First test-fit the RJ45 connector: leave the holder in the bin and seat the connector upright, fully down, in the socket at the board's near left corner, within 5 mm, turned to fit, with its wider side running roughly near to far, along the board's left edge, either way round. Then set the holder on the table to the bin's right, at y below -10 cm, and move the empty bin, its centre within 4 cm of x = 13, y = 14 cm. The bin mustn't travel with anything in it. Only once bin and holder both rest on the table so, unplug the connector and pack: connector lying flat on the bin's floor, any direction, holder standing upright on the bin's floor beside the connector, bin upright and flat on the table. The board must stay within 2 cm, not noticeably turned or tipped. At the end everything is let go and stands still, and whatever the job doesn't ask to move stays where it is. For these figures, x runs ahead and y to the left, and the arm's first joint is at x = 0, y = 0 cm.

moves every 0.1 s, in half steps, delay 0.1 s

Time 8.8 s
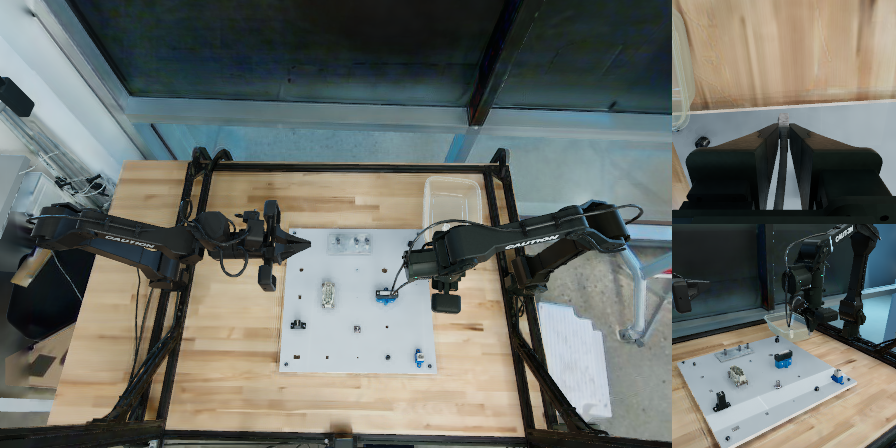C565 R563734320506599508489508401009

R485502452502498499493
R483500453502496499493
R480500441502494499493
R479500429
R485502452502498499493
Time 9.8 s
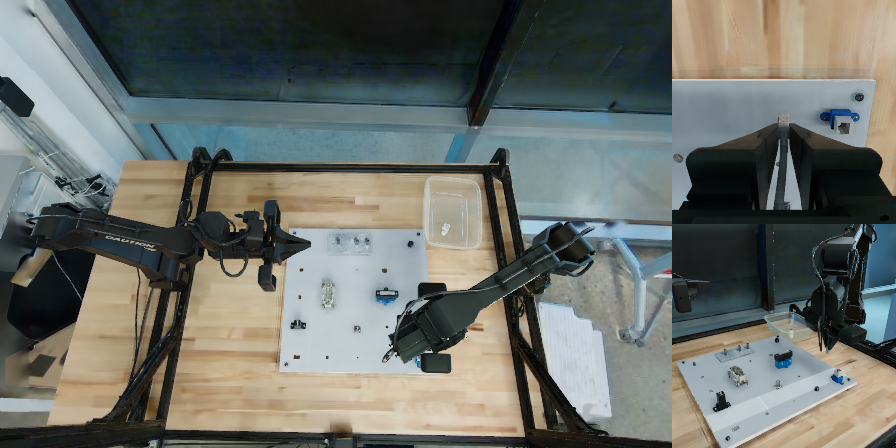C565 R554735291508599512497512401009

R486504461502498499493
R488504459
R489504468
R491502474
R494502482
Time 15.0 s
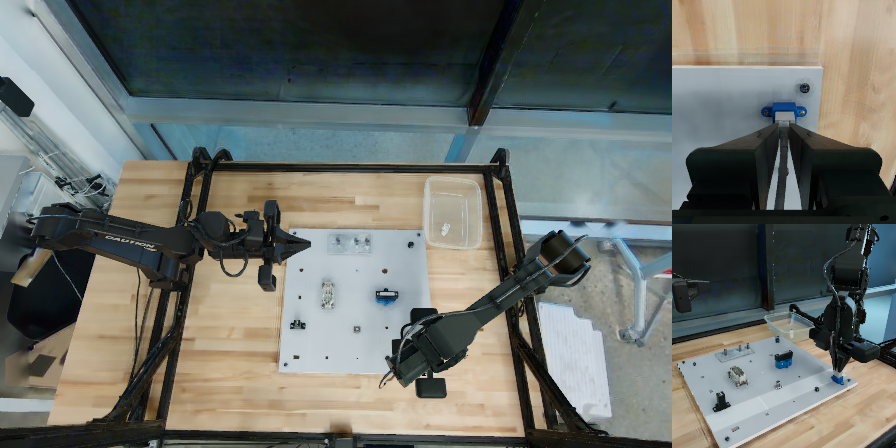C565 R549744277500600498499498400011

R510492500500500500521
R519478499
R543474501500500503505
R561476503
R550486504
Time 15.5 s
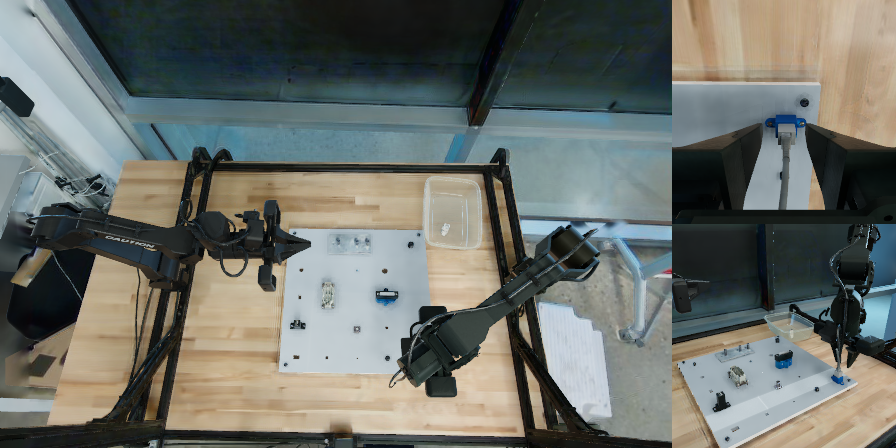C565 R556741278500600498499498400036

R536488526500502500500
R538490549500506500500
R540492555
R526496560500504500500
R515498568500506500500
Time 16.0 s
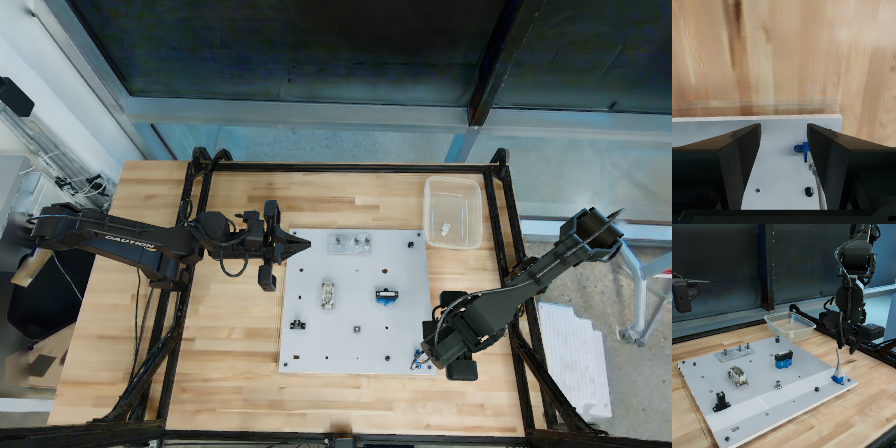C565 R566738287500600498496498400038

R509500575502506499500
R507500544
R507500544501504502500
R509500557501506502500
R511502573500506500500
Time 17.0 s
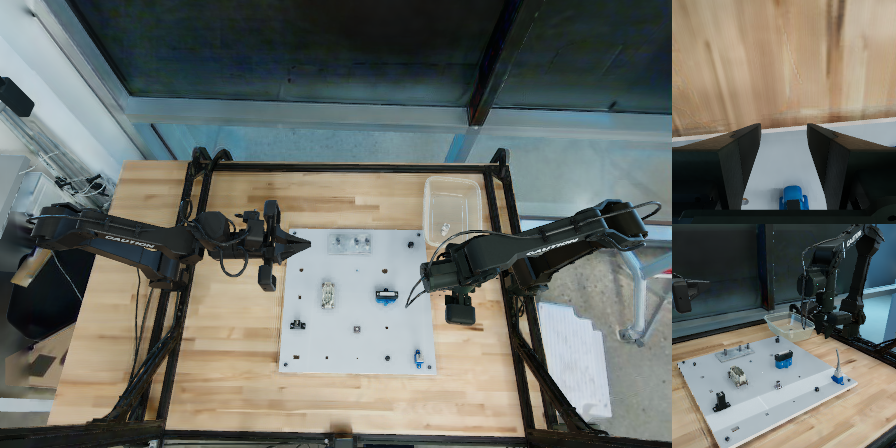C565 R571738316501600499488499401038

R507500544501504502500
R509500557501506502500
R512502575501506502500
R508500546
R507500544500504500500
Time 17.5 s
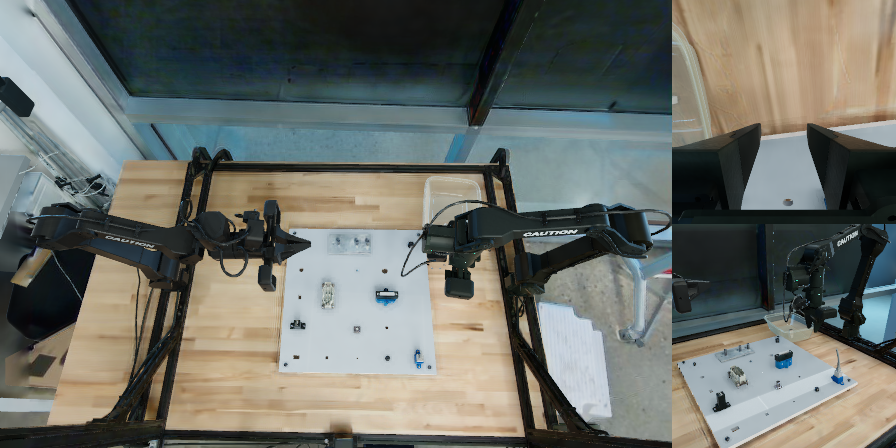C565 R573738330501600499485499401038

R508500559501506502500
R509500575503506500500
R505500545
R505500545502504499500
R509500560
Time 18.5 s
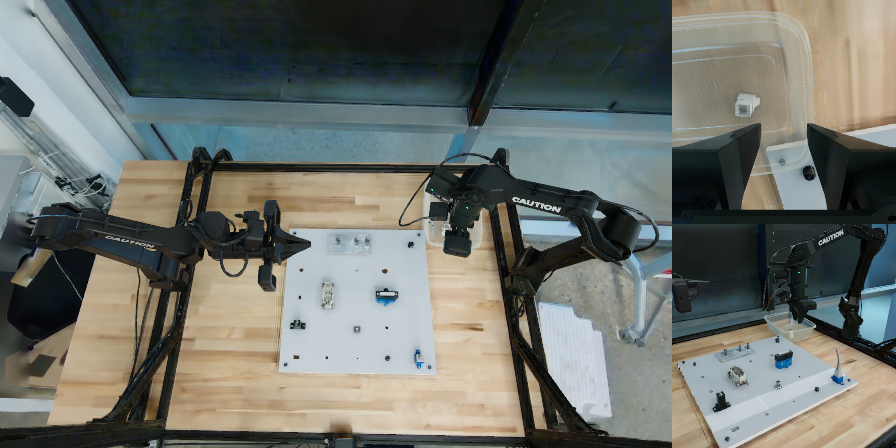C565 R577739356500600499477499403038

R505500545
R505502538
R505504538502502499500
R506504540
R505504531501502502500
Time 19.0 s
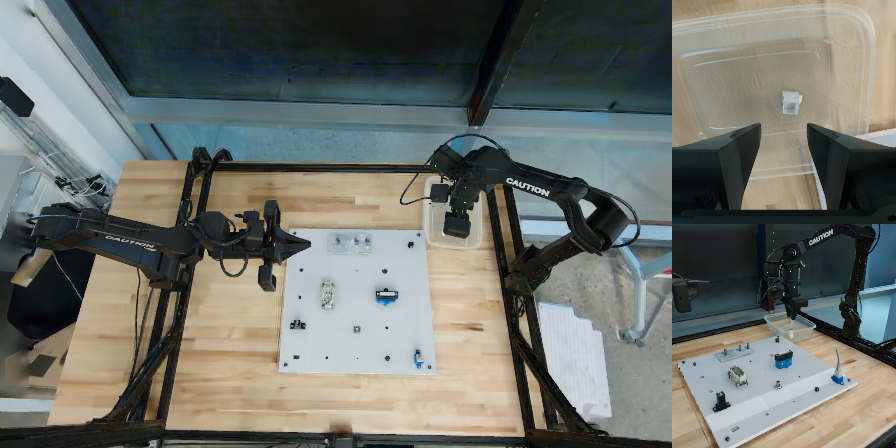C565 R579740368501600500474500403038

R505502524
R503500518
R501504512502502499500
R501508509
R503508508
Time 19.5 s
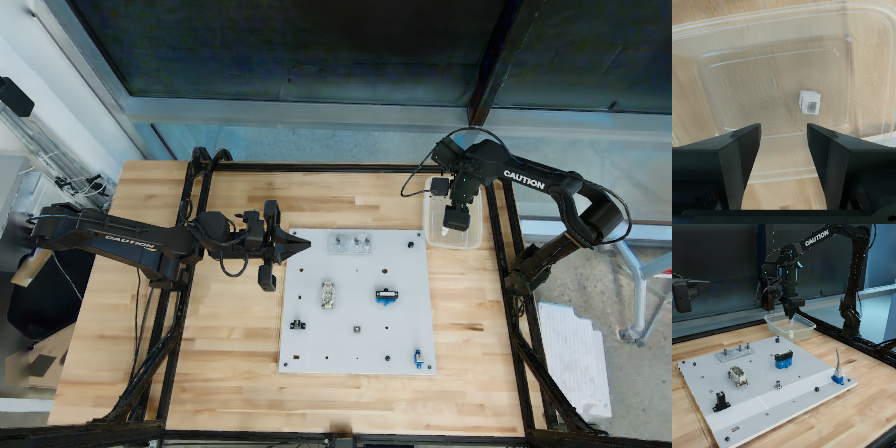C565 R580741372500600500473500404038

R503508508
R503510508
R505510506
R502504503
hold
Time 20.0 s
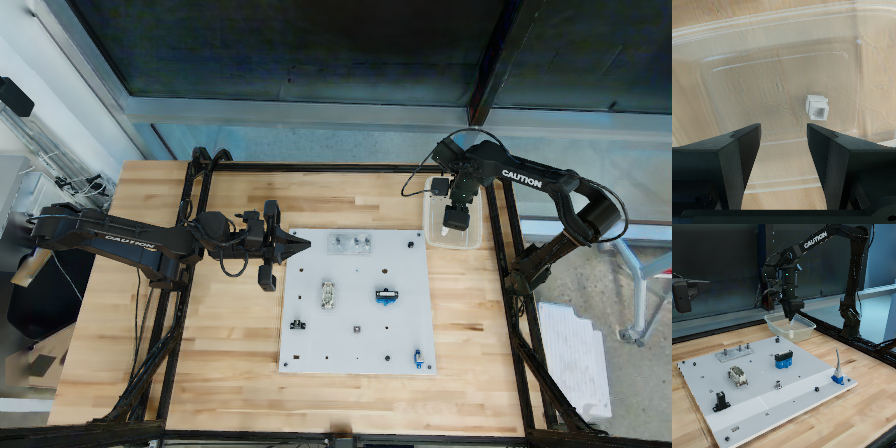C565 R581743374501600500473500404038

hold
hold
hold
R496502491501504502500
R491504477500506503500
R486518463498510501495
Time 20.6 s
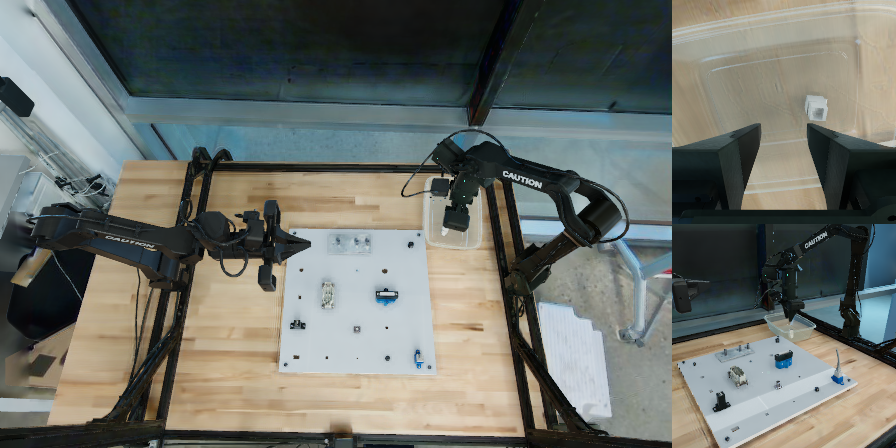C565 R580743373500600501472501404038

R486526461500510500495
R491522470500508500500
R496522488
R499524498
R497526500
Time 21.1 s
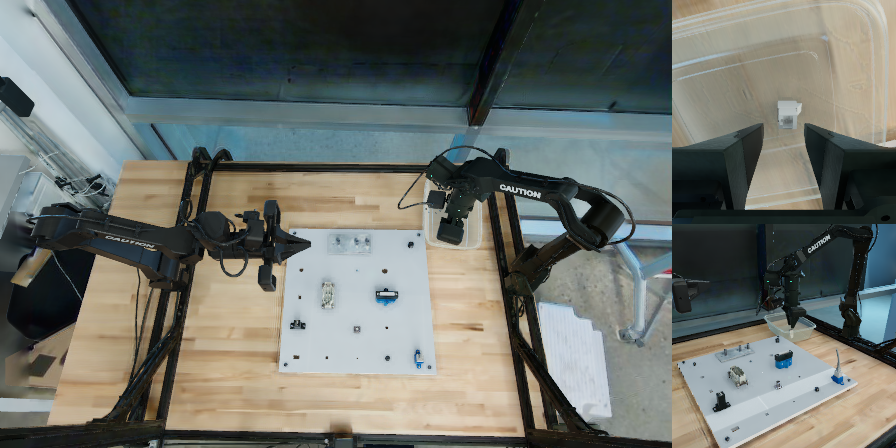C565 R578749366500600500466500406033

R498520501
R500516500
R500510500
R500508500
R498510501
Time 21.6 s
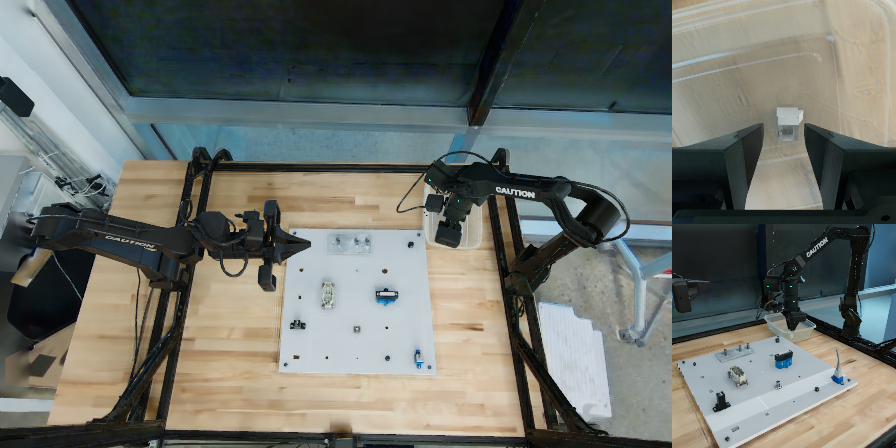C565 R578753366500600500466500406033

R500512500
R500514500
R500508500
R500504500500500500467
R500502500500500500467
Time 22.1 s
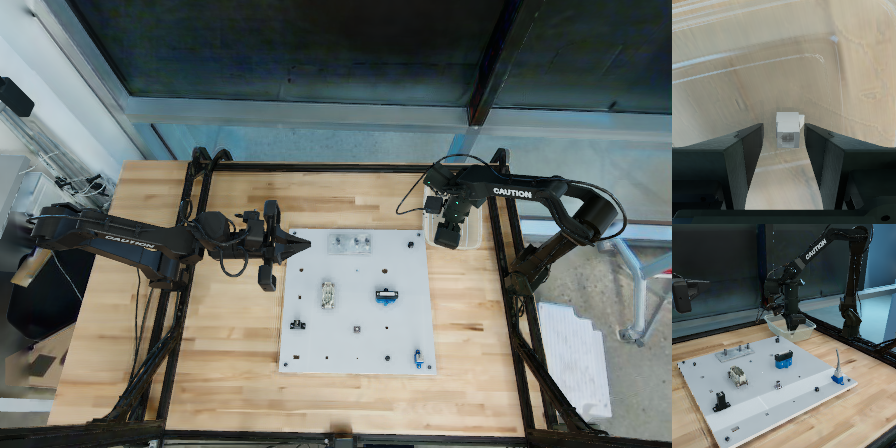C565 R578755366500600500466501406027

R500502500500500500480
R502500499500500500482
R502500499500500500482
R500502500500500500482
R500484500
R500466503
R494438509
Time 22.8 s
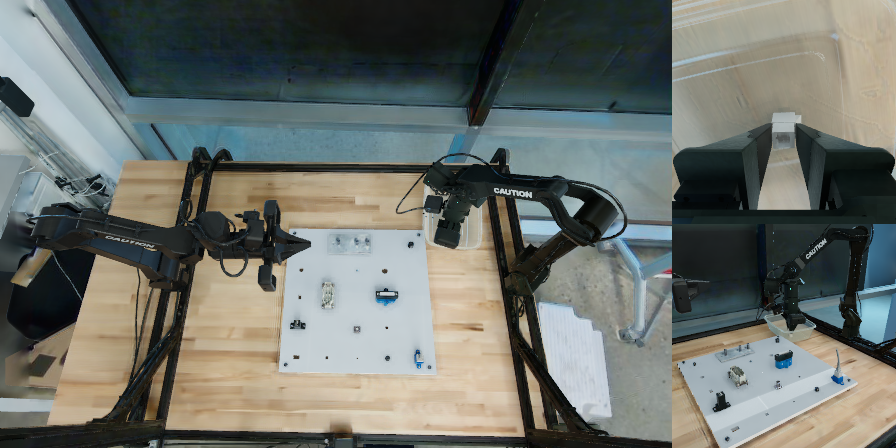C565 R578754366500600501466501406019

R495420511
R482418533501496502490
R470426554501494502485
R463454566501492502485
R464482563500490500485
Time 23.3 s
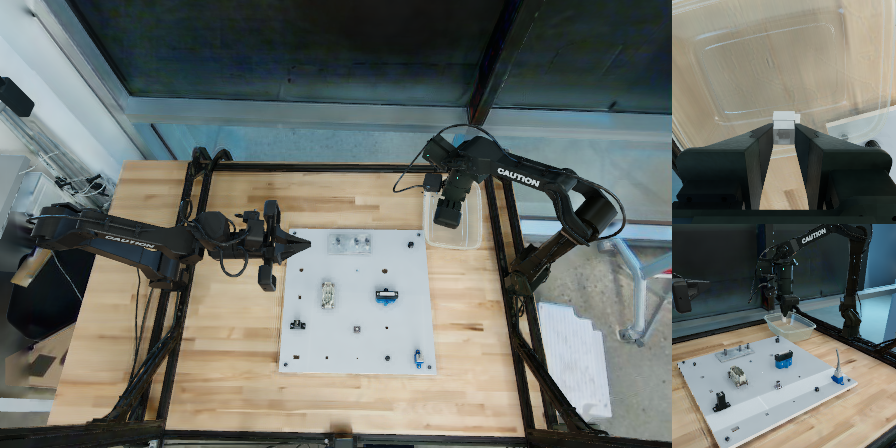C565 R573737374500600501468501405017

R462496564500490500490
R478496541
R476496539501494502490
R469496552502492499490
R463496566502492499490
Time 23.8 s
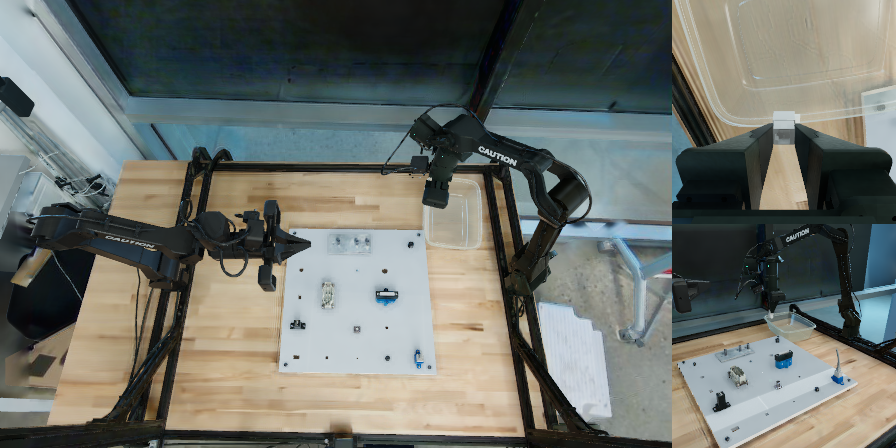C565 R566736388500600501475501403017

R478496541
R478504541500494500490
R470510551500492500490
R466512559500492500490
R478534538
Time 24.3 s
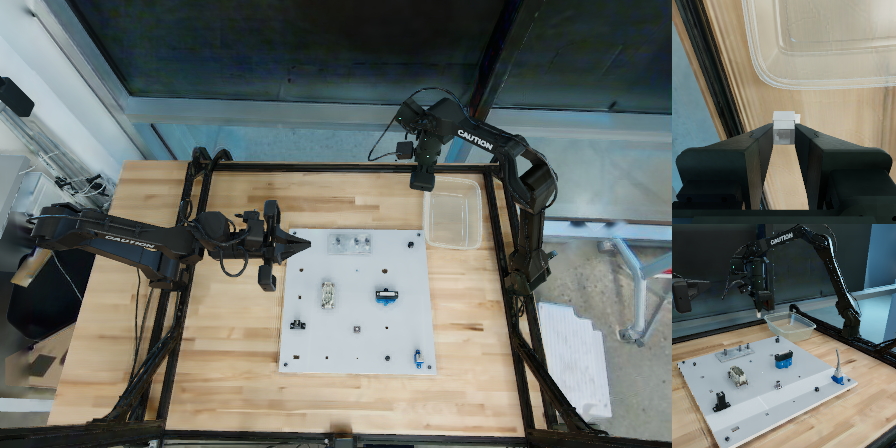C565 R558738401500600501481501402017

R490552520
R495554511
R496542505
R498532501
R500528500
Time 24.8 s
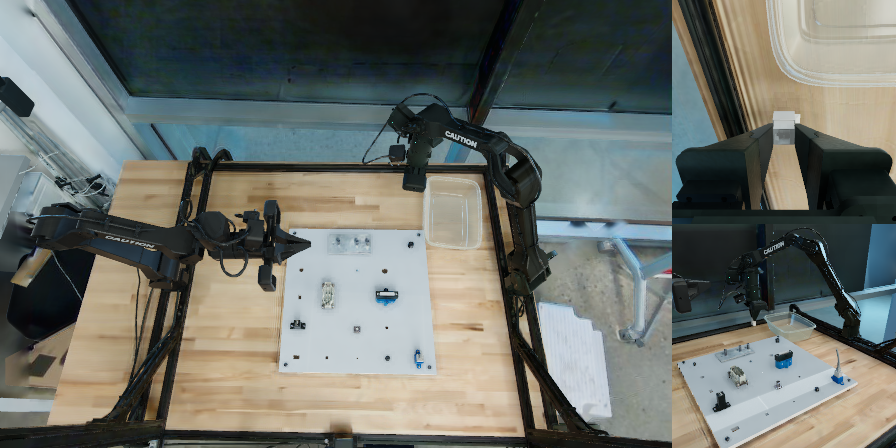C565 R556749404501600500482500402017

R498522501
R498518501
R500512500
R500510500
R498510501
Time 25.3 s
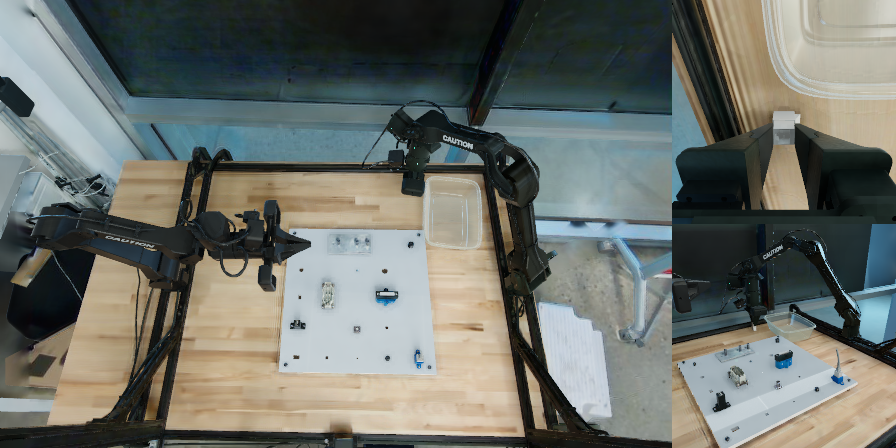C565 R556754404501600500482500402017

R498510501
R500512500
R500510500
R502510499500498500518
R500510500500498500518
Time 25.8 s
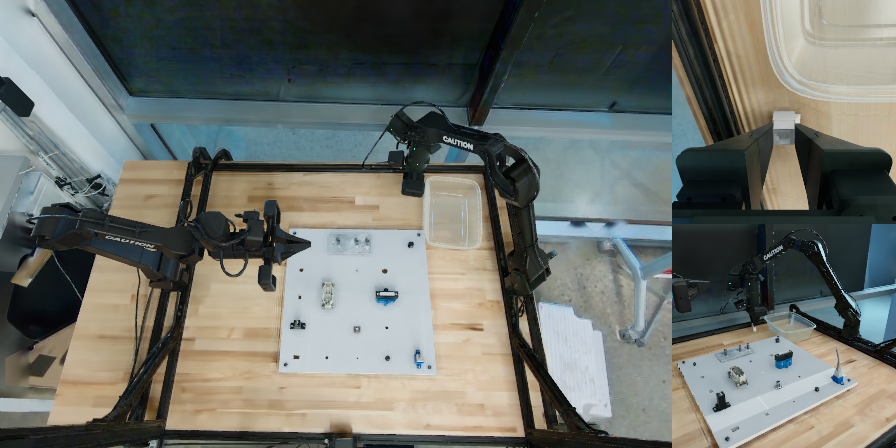C565 R556755404500600501482501402017

R498508501500500500515
hold
hold
hold
hold
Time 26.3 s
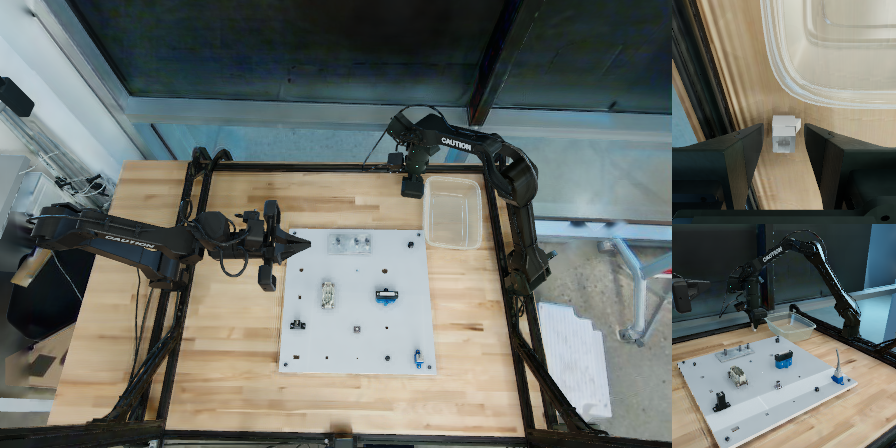C565 R556757404500600500483500402033

R502484499
R502468499
R506444501
R512432499498500501500
R535442497490498503500
R554460493481498504500
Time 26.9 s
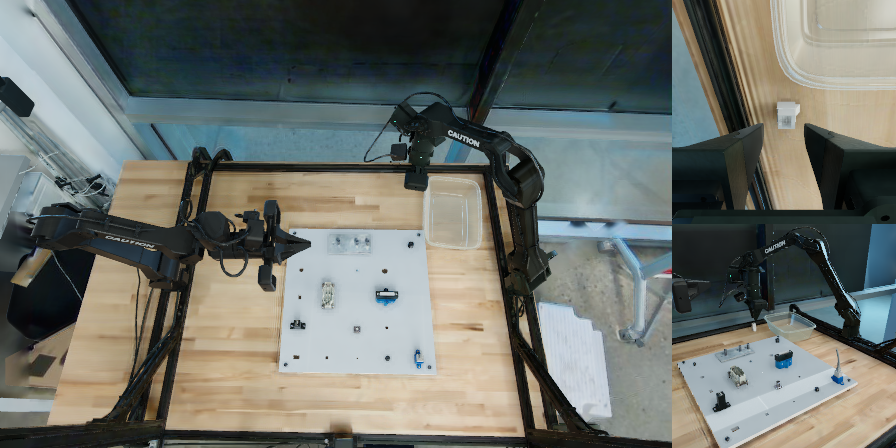C565 R558745405500600499482499402033

R545480495482498503500
R546490496482498503500
R557498494480496502500
R559502497480498502500
R550502494481498501500
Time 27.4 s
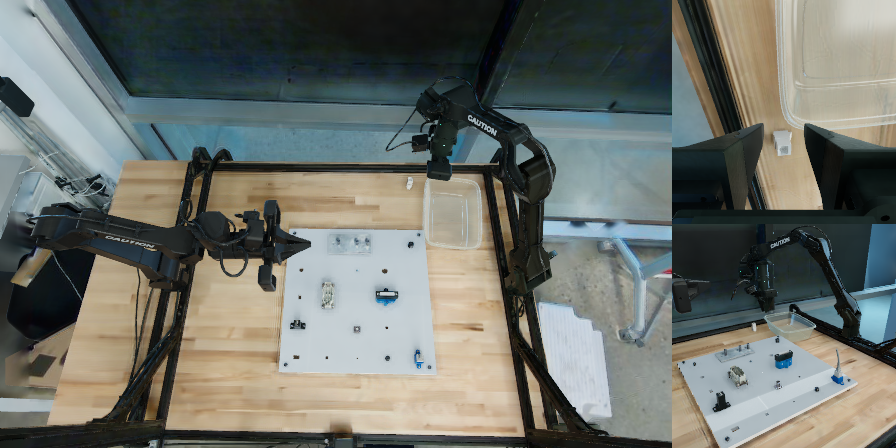C565 R572741404497598483484482403033

R541502495484498502500
R535500494487498502500
R529500496488498501500
R520502498491498501500
R513502498
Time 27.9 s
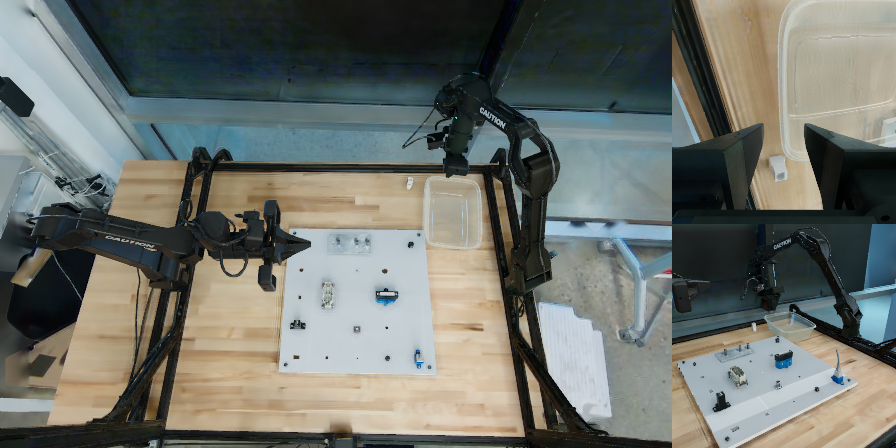C565 R581741403495596471485471405033

R512502499496500501500
R512500499494500499500
R512500499
R512502499496498501500
R513502498494498502500
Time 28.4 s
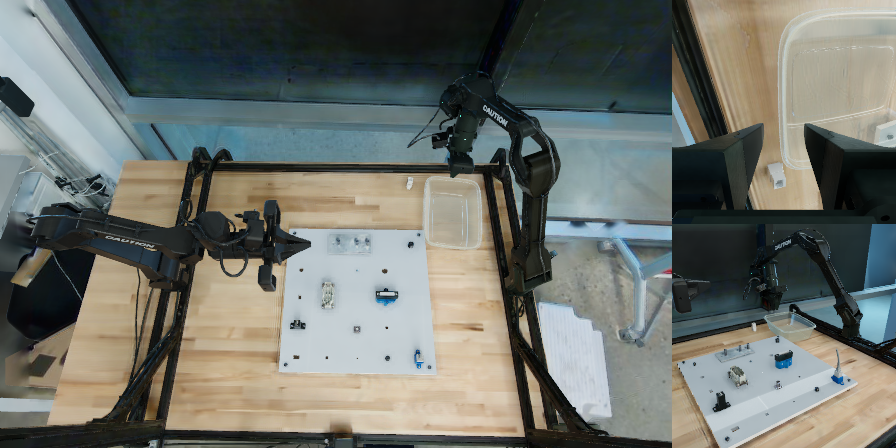C565 R584741403495594468486467407033

R512500499
R504500499
hold
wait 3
R499512496
R500522493
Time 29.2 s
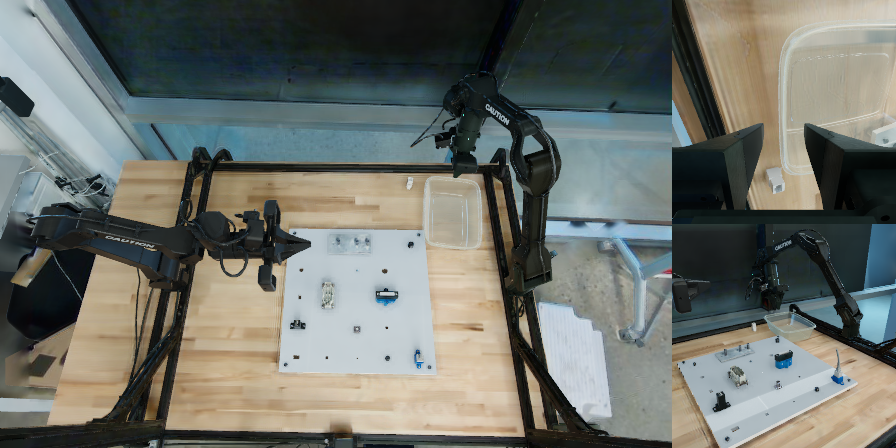C565 R586741402495594465487465407033

R499526488497502500494
R499524491500502500494
R500520493
R499516496
R499510496
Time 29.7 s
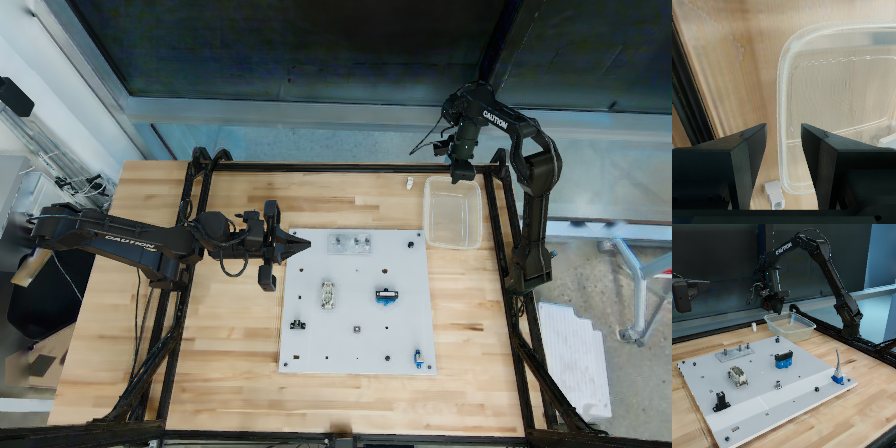C565 R585747400495594465486465407028

R499508496
R499510496
R499512496
R499510496500502500500
R499506498500502500473
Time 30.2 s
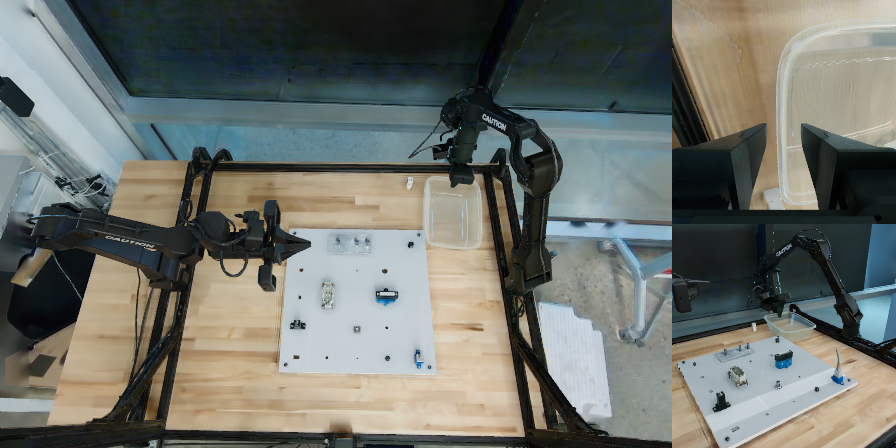C565 R585750399494594465486465407028

R502502499499502498473
R500500500500500500485
R500500500500500500495
R502500499500500500495
R500500500500500500495
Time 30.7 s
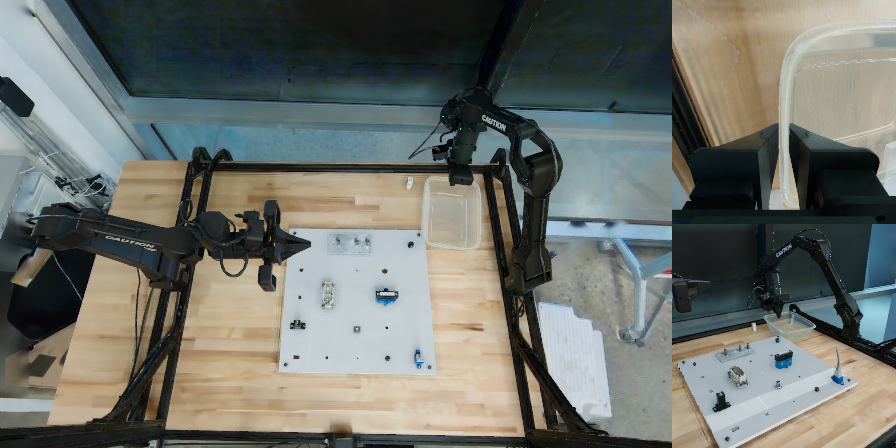C565 R585750399494594465485465408006

R503488488500496500495
R505474477500494500495
R505474452500494500495
R502484434498494501495
R499492434
R498496435
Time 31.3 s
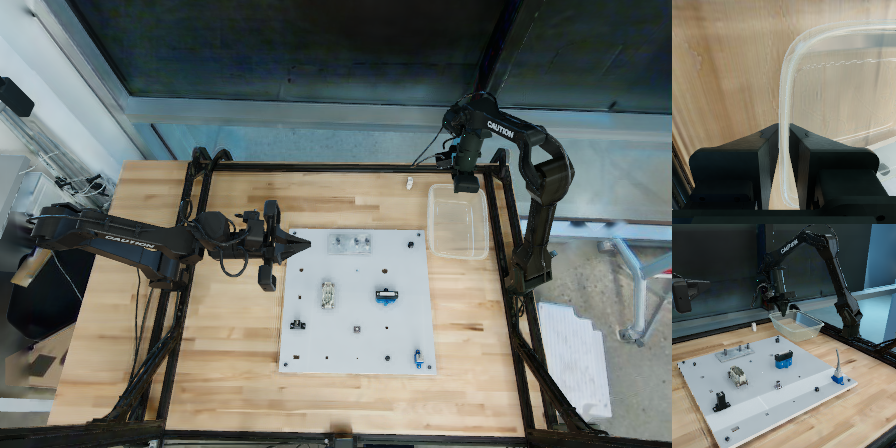C565 R586746389496593465490464407006

R499500430500498500495
R497502424
R497500448
R497500451500498503495
R497500438
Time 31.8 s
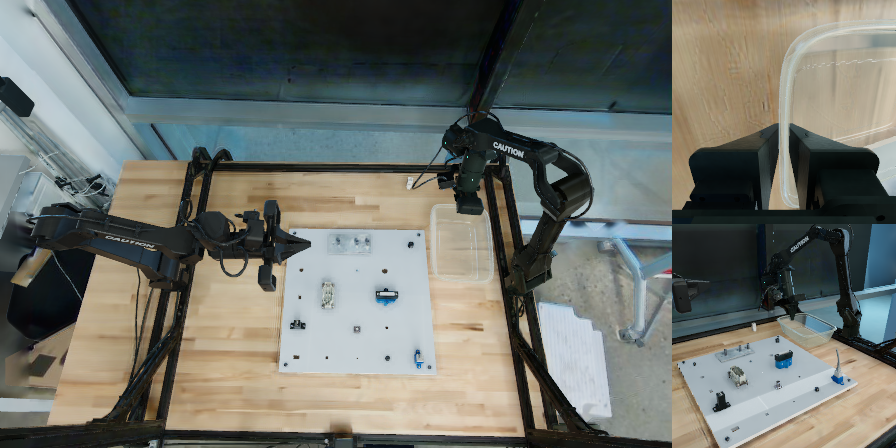C565 R585745373496594465491465407006

R497502424498496501495
R497502448
R498500450
R497500438
R495502425500498500495
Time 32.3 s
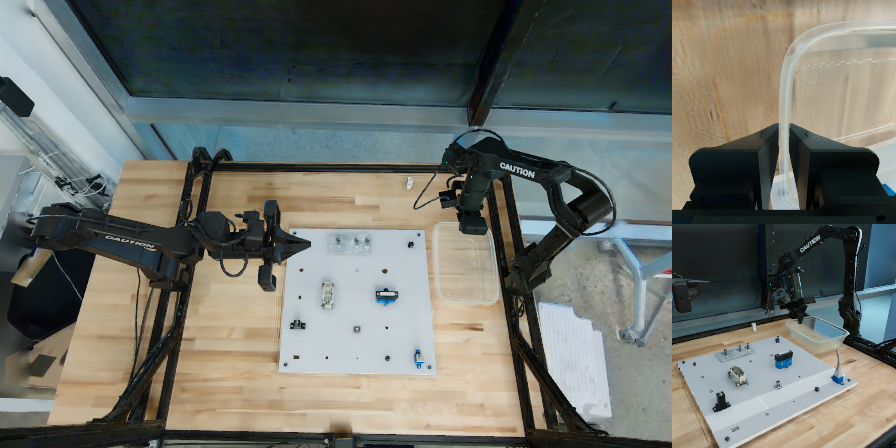C565 R585745358496593465493465407006

R497502448
R498500450
R497500438498498501495
R496502426
R498502450
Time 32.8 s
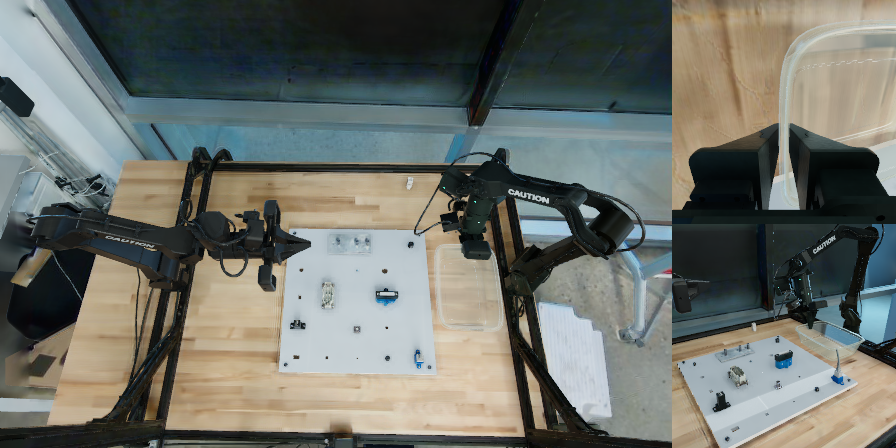C565 R584745342497593464495464407006

R497500448
R496500436500498500495
R496502426
R498502450
R500504458498498501495
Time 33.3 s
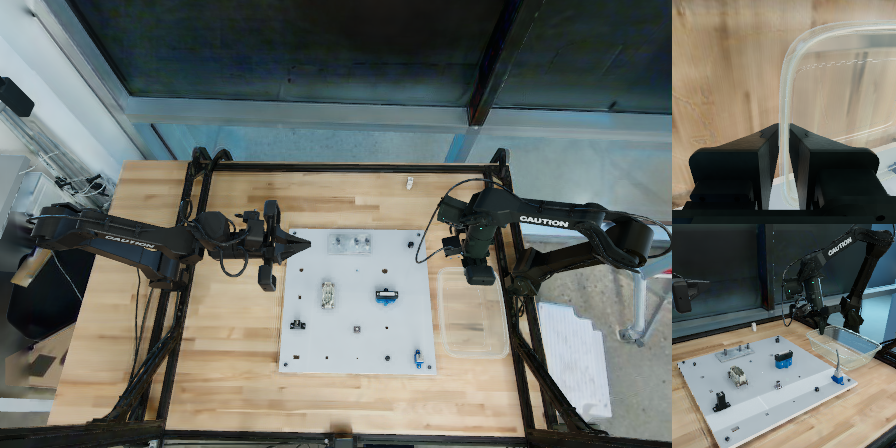C565 R584745328499593465496465407006

R498506462
R498508462
R499506471
R498504477
R498502484
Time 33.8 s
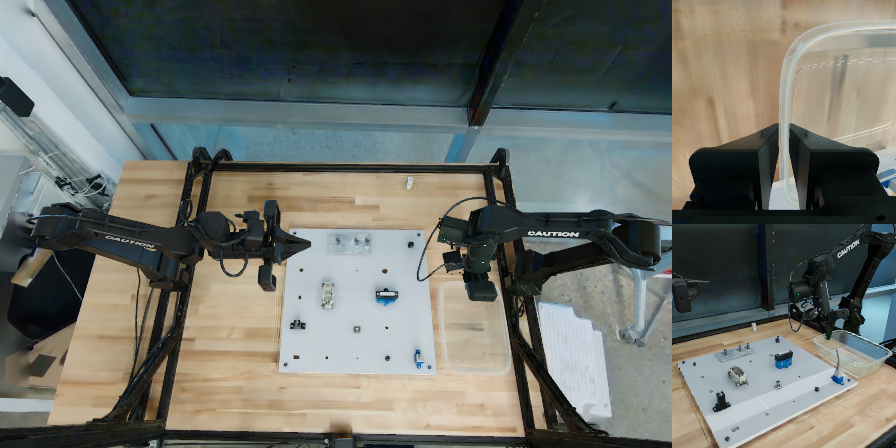C565 R584747319499594465497465406006

R499506488
R498508494
R500510493
R500510493
R499510491
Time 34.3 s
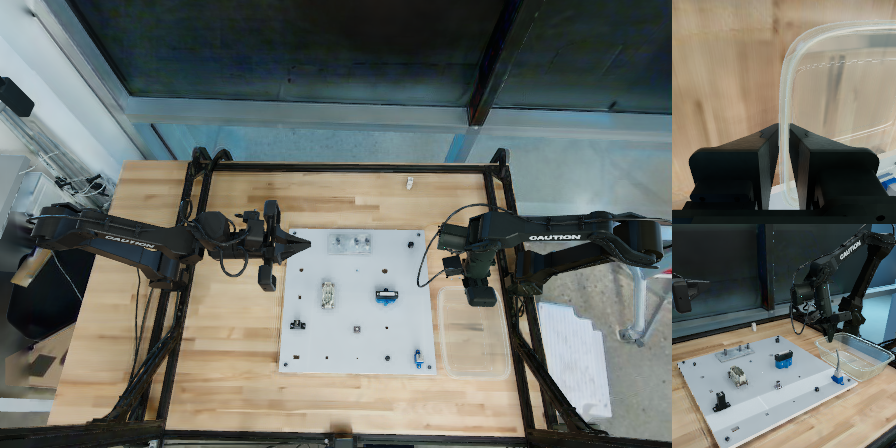C565 R584749317499594465497465406006

R498508494
R500504497500500500527
R502502499500500500527
R500500500500500500521
hold
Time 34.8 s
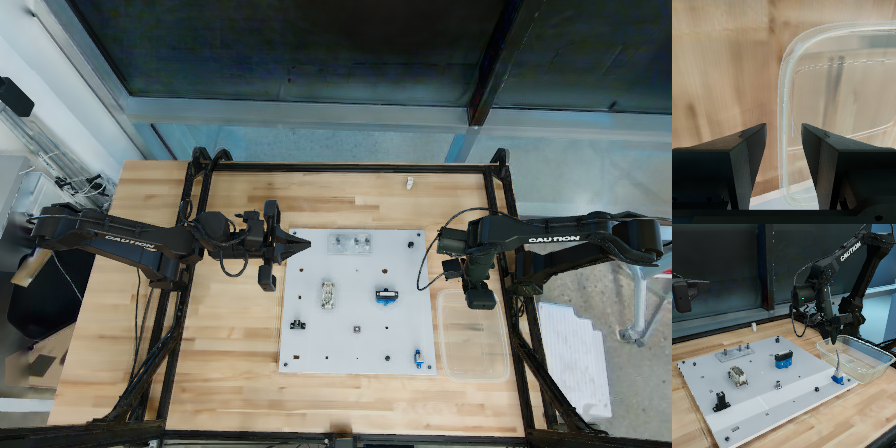C565 R584750316499594465497465406030

hold
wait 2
R502486506
R502470513
R496448515499496506500
R493436515497492510500
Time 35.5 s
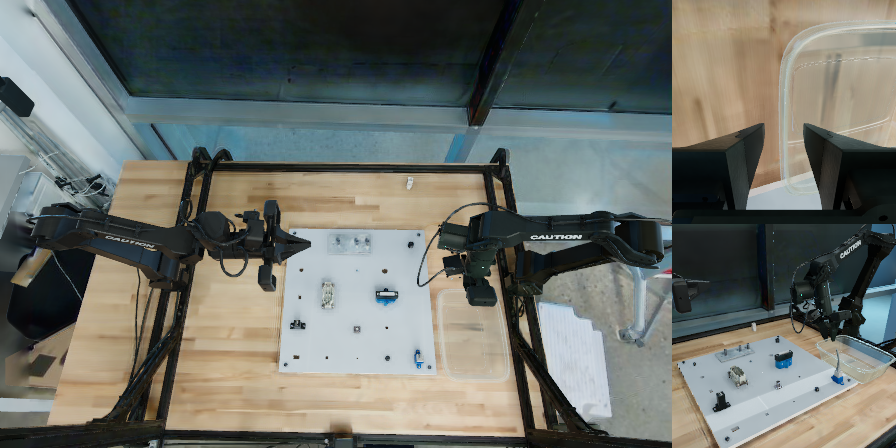C565 R583746317498594465497465407032

R480450500493484517500
R471470484488476521500
R464482474489472525500
R463486472487472527500
R465488471487472527500
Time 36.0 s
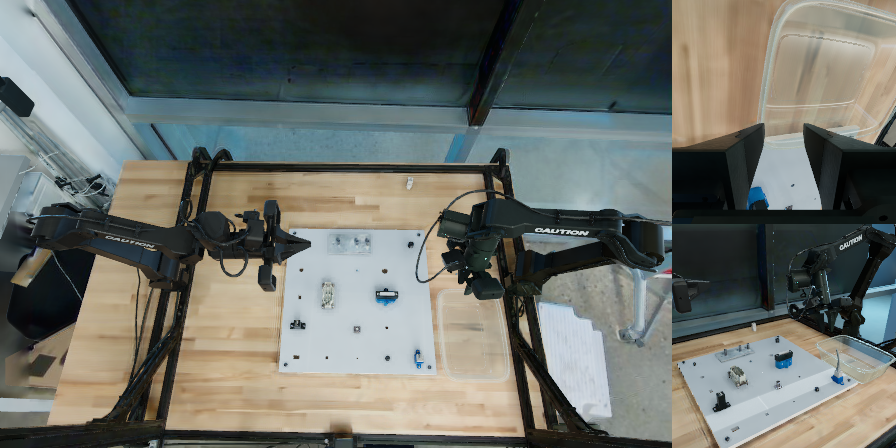C565 R577737315490589456519459411032

R464488474486474525500
R467488472488472524500
R467490472489472525500
R469492471487472527500
R469496471486472525500
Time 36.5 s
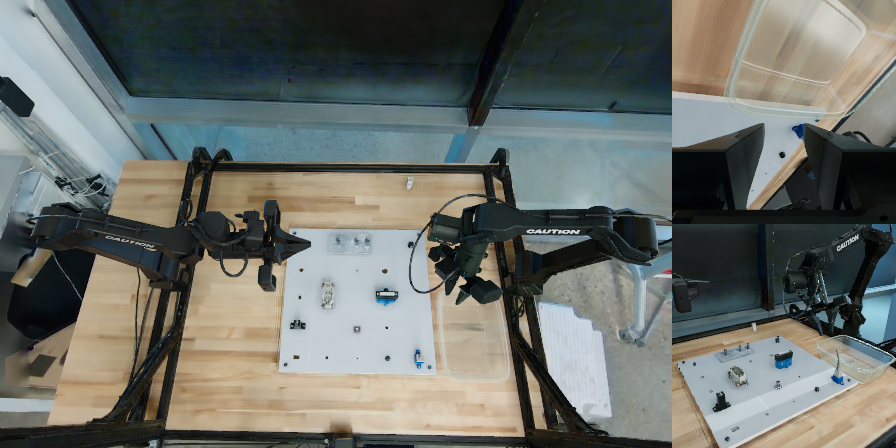C565 R569734308483581443548457424032

R472498471486472525500
R472498471487472527500
R475500471489474525500
R476502470489474525500
R476504470489472525500
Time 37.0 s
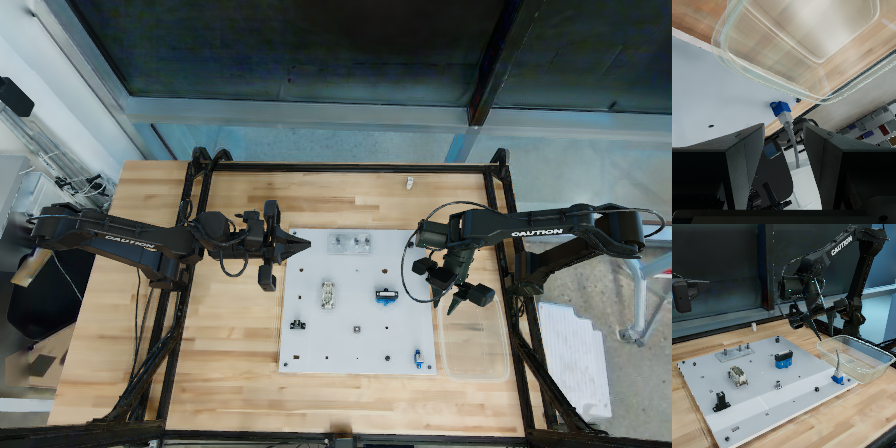C565 R562734301481569430573463443032

R476504470487472527500
R476504470487472527500
R479504471486472525500
R479504471486472525500
R477504472487472527500
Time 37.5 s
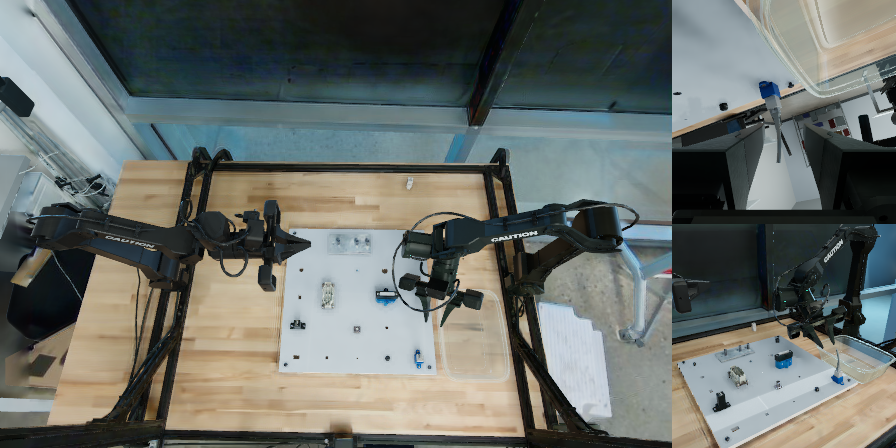C565 R557735294485557419591475466032

R476504470487472527500
R476504470489472525500
R477508465489474525500
R478510459488474524500
R486508473491484514500
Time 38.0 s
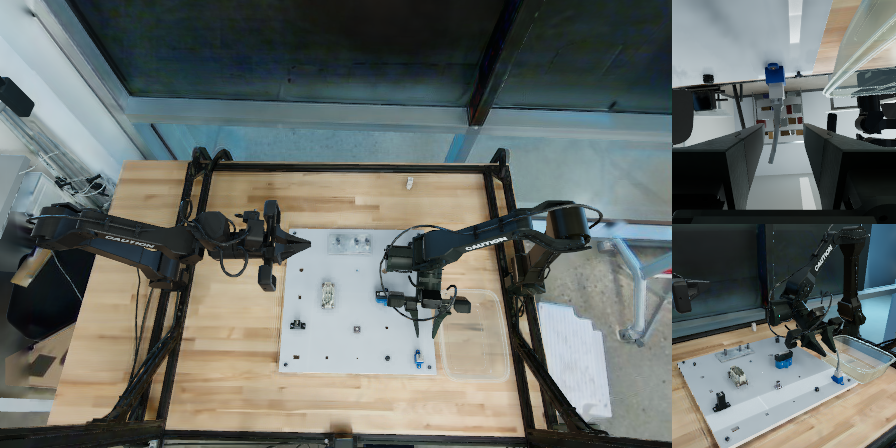C565 R551737286494545411599495491032

R492508476496494508500
R497512475
R496510471498498501500
R496506478
R499506486500498503500
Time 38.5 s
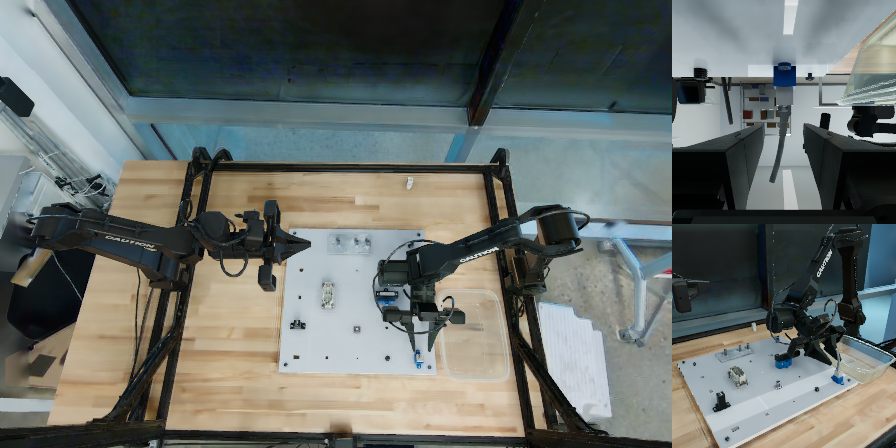C565 R549740280497542409600500496032

R499504488
R499504488
R499504488
R499506488
R501506487
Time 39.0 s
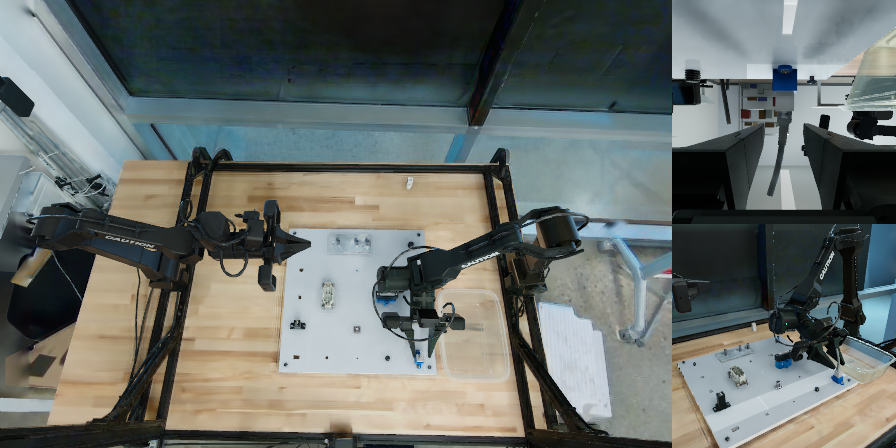C565 R549741277497542409600501497032

R502506489
R501504494
hold
hold
hold
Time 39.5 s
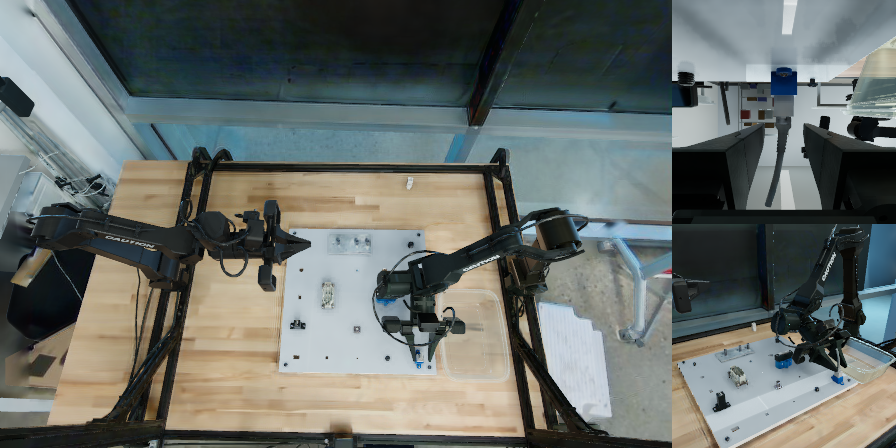C565 R549742275497542409600501497032

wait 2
R500500500497500500489
R500502503500500500489
R500502500500500500472
R500500500500500500478
R498500501500500500489
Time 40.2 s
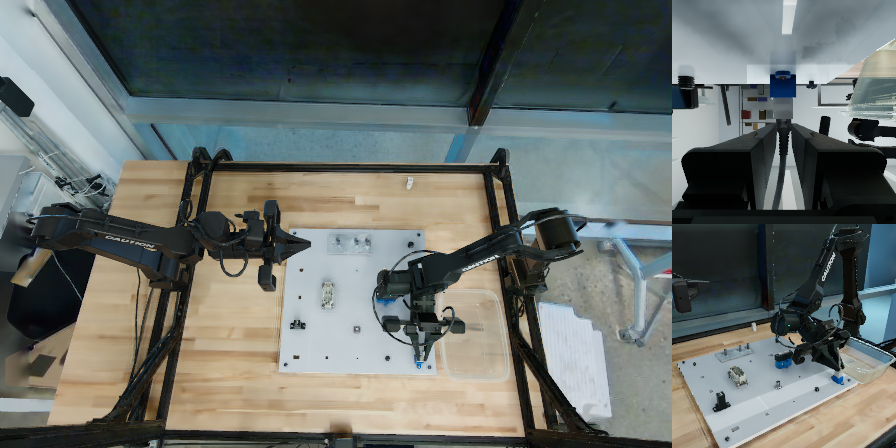C565 R549742275497542409600500497012

R498500501498500501489
R500500500498500501489
R500494500
R500488500
R500478500
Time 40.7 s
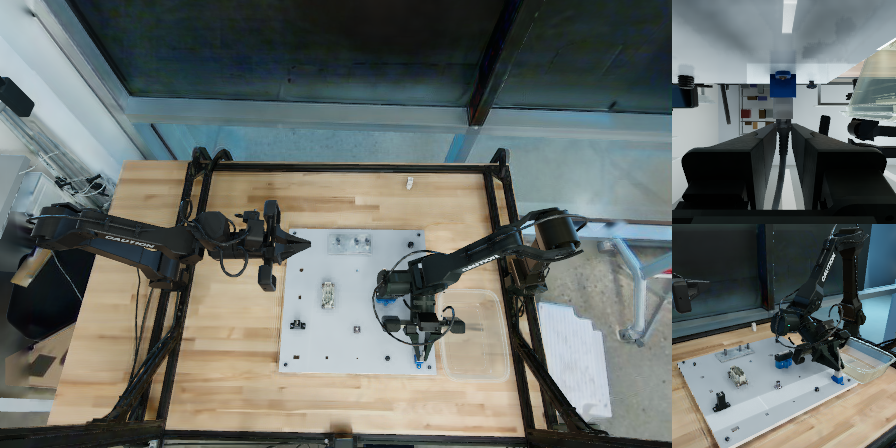C565 R549742275497542409600500497012

R500468500
R500472500
R500478500
R500488500
R502496499
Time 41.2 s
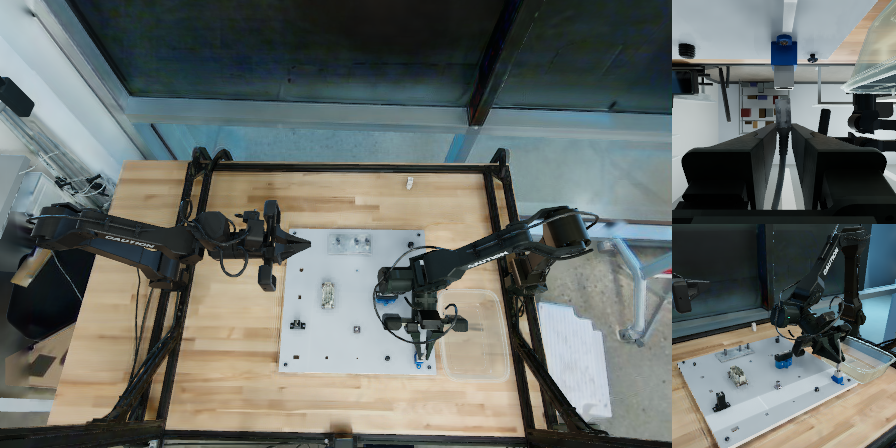C565 R549736275497541409600501497012

hold
hold
hold
R516494508510500500490
R532488517520500500490
R542492524530502498490
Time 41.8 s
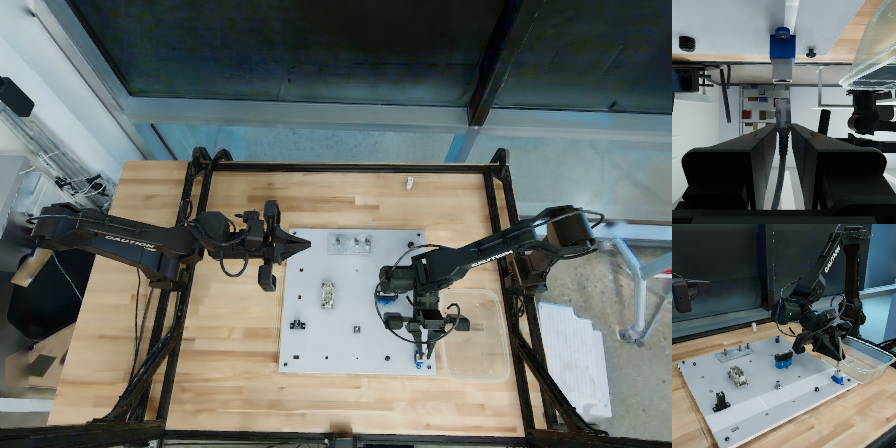C565 R551735276497545411600501497012

R547498528538502498490
R547500531540502498490
R545504529542502497490
R545504529542502497490
R544504530542502500490
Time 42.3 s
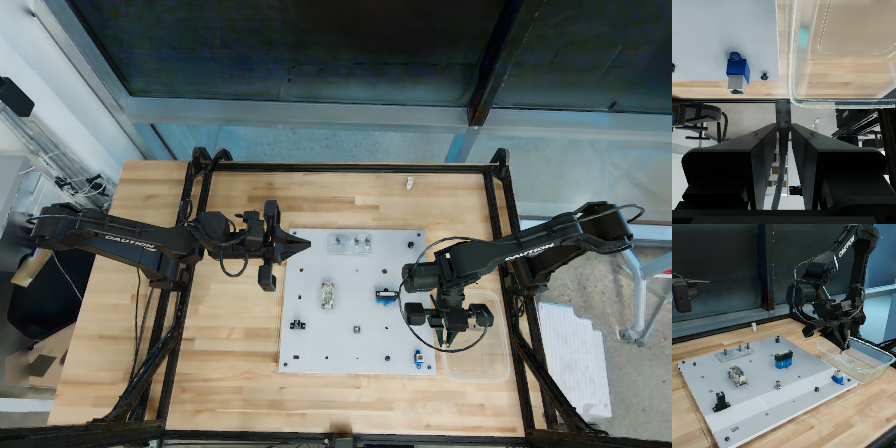C565 R562734283498571430600500497012

R542502531542502500490
R544502530540502498490
R544504530540502498490
R543504528540504498490
R541510527540504498490
